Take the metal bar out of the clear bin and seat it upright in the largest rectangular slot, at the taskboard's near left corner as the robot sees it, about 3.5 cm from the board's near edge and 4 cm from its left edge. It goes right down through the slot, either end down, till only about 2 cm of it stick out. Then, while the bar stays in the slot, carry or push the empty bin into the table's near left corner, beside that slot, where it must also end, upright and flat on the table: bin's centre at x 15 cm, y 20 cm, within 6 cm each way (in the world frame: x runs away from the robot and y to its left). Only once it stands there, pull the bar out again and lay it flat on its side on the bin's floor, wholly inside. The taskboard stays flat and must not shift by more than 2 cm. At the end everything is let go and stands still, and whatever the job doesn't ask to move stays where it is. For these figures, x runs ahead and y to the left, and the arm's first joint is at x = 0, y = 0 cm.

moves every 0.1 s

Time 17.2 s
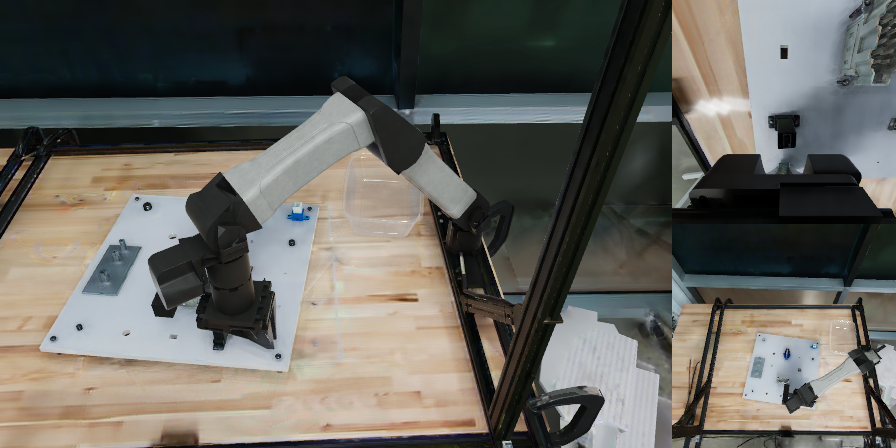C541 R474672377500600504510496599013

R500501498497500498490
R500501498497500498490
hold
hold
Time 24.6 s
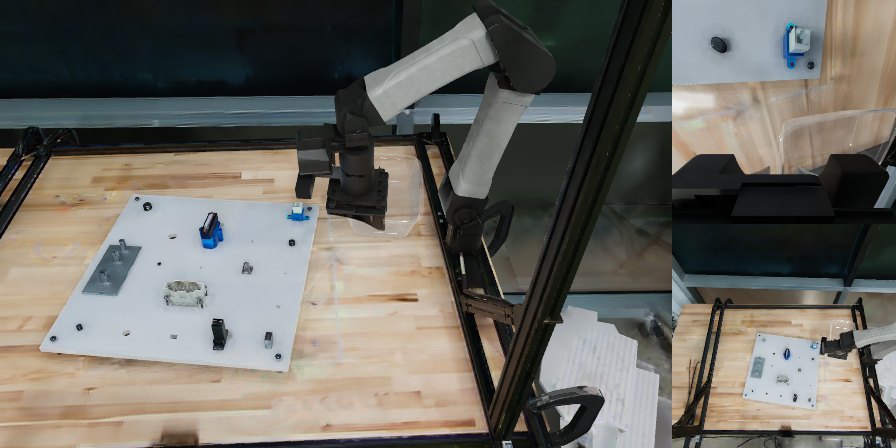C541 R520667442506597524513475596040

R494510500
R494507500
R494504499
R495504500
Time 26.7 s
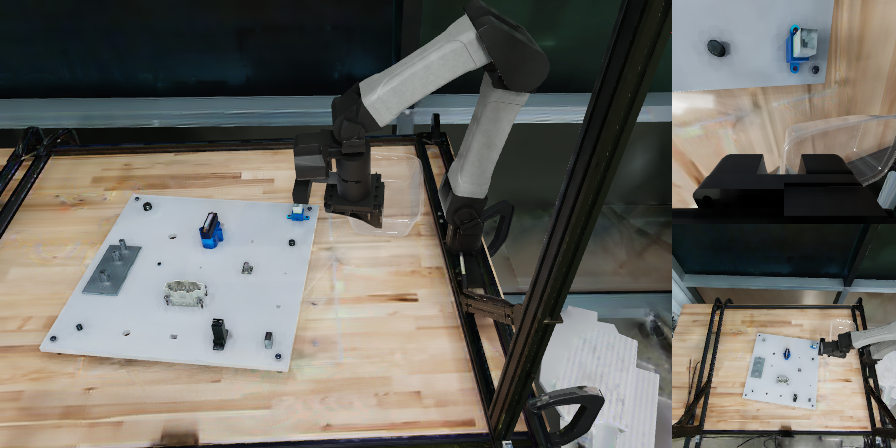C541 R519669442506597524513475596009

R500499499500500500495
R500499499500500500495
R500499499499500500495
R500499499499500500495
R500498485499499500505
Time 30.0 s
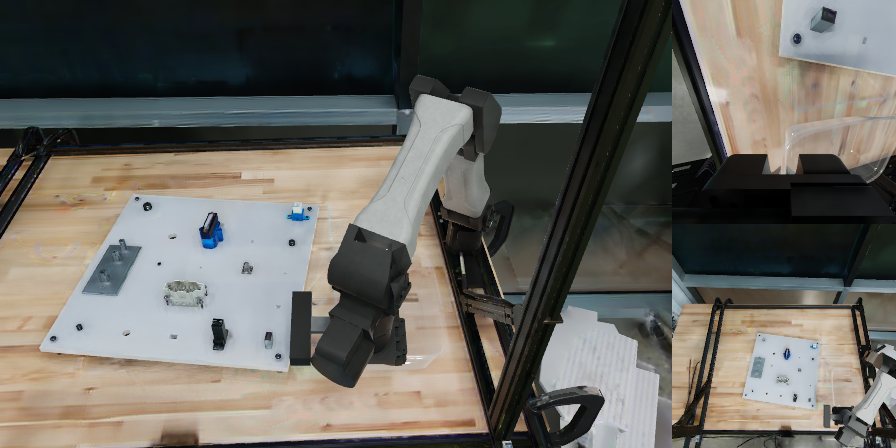C541 R519668366500597526500474597006

R505504482
R505504483
R505505483
R505505484
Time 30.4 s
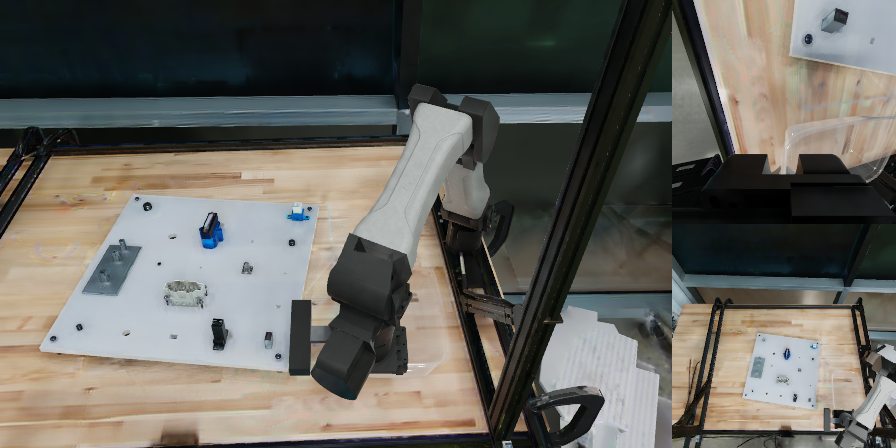C541 R519669363500596526500474596006

R504505483
R504505485
R504504487
R505504490
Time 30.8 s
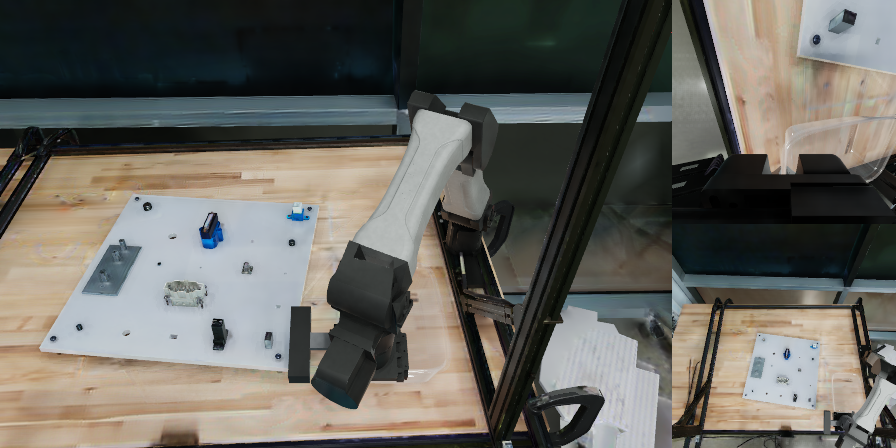C541 R519669360500596526500474596006

R504504491
R504505492
R504505492
R504505492
R504504492
R503503494
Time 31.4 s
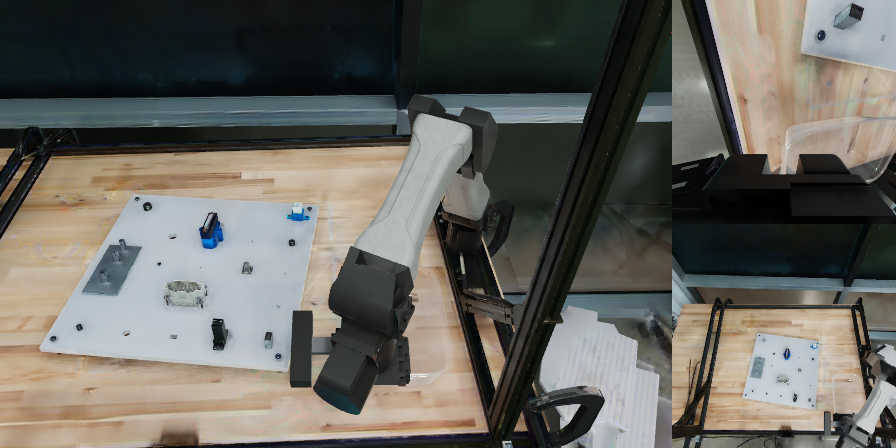C541 R520669359501596527500473596006

R502501495
R501501497
R501501498
R501501498
R501501498
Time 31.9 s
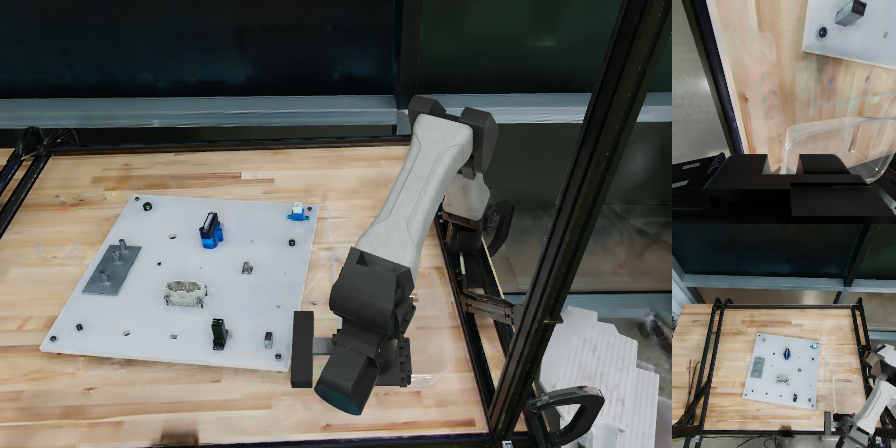C541 R521669359501596526501474596006

hold
hold
hold
R500501499500500500530
R500501499500500500530
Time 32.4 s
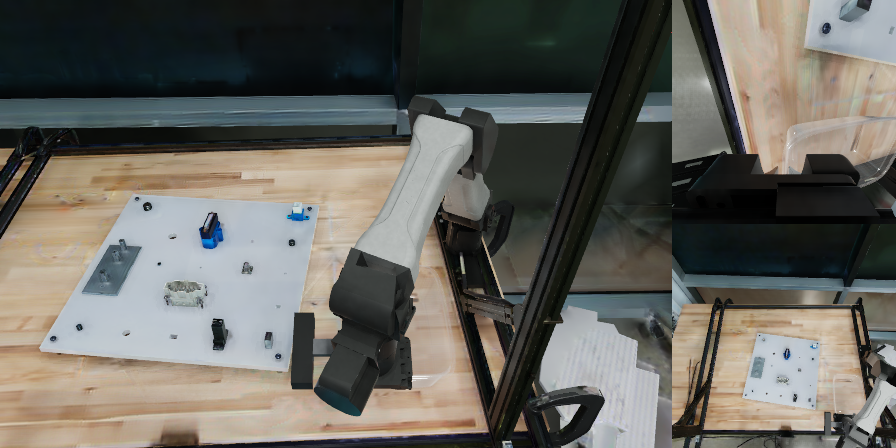C541 R521670358503597525501475597026

R499500501501499501521
R497498505
R497497506502499502500
R497497506
R497484506497499502500
R497471505491499502500
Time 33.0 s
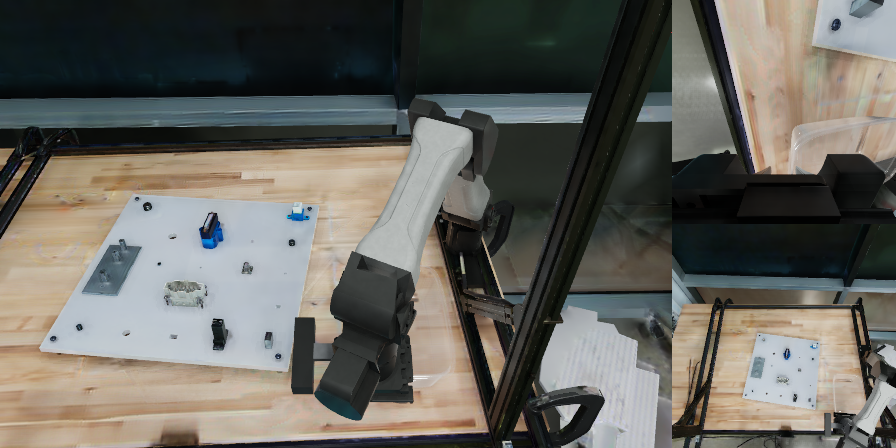C541 R521670357503597523501477597037

R495454505484500503500
R493441505478499504500
R478453509481500509500
R467471515489500513500
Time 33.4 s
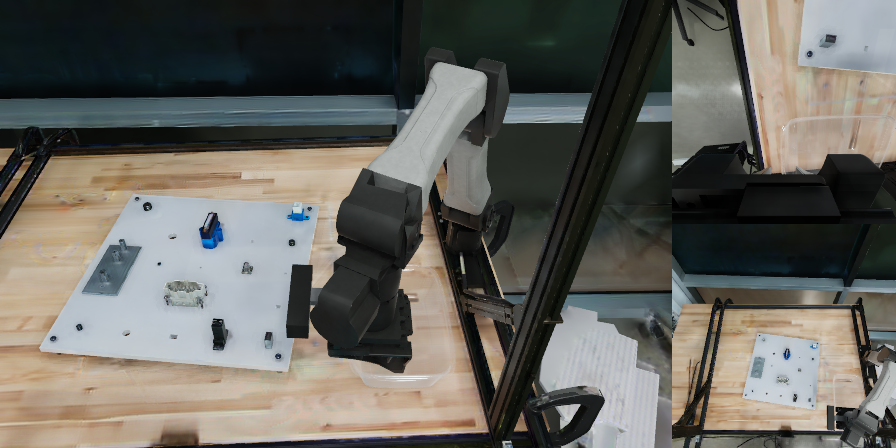C541 R518654358496600505503495600037

R467491515496499514500
R462502518500499516500
R458502519501500519500
R458497518500500519500
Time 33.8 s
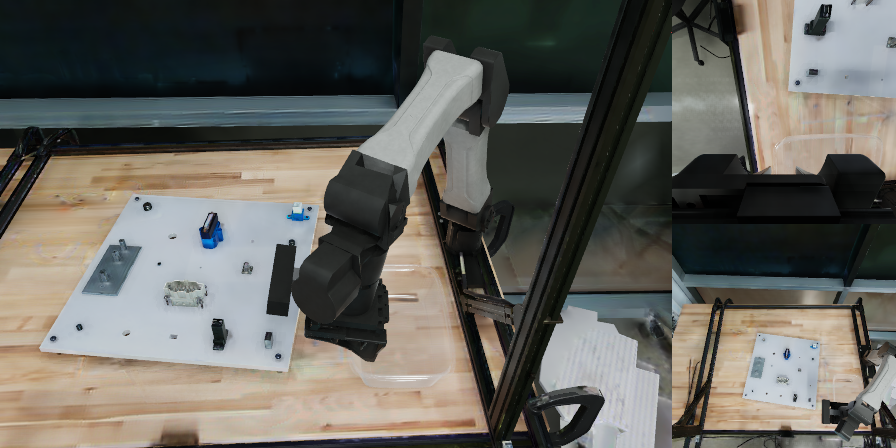C541 R508655363484599505504496600037

R454493518499501522500
R452492519500500523500
R456494518500500521500
R454495519501501522500
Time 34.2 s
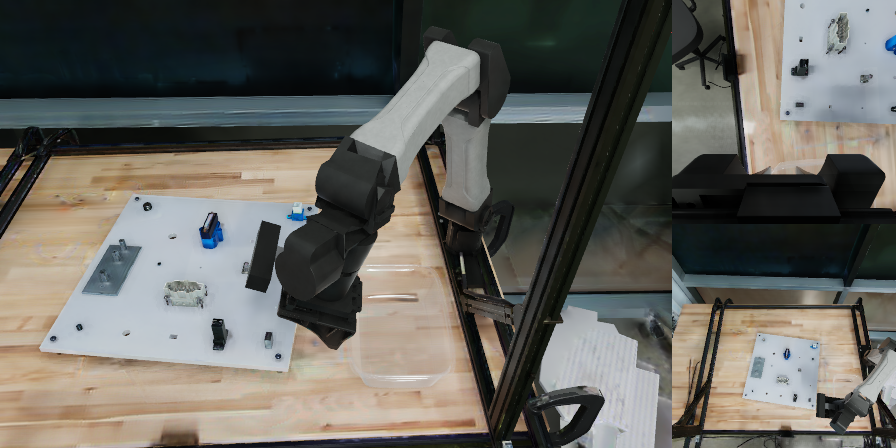C541 R496654367466594505506497600037

R452496519501501524500
R457495517501501522500
R461500516500501521500
R466503513499501520500
